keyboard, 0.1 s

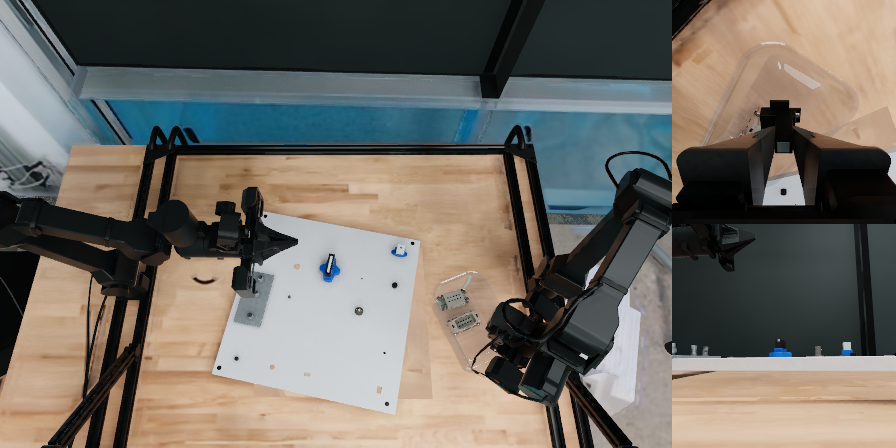R 320 920 172, -23 96 16, -58 0 -82, 13. Camera 1024, 0 91 42, 100 0 0

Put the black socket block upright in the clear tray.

> d1 f4 s1 x13
